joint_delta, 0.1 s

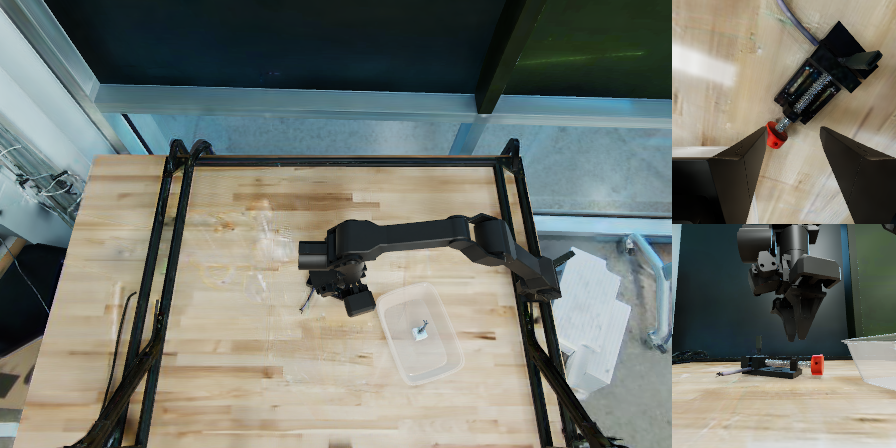R joints 0 131 117 -75 0 -17, 446 3 74, 0 0 -100, 29 -96 0, 48. Camera 476 303 1039, 0 -42 -91, -100 -1 0

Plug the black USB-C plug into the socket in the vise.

R527421417534498527500
